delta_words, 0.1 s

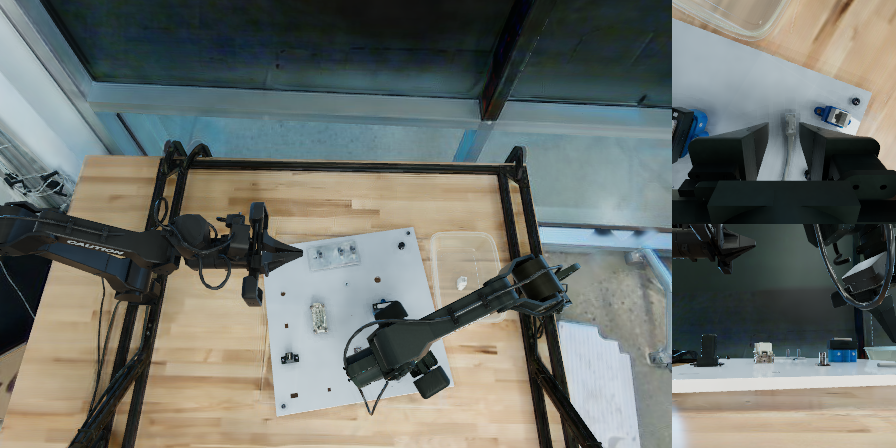R 180 967 178, 30 94 17, 49 0 -87, 29. Camera 1043, 1 90 44, 100 -1 0

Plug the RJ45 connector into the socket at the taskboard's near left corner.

R left 2 down 5 near 5 tipaway 1 ccw 1 tipright 1 open 1
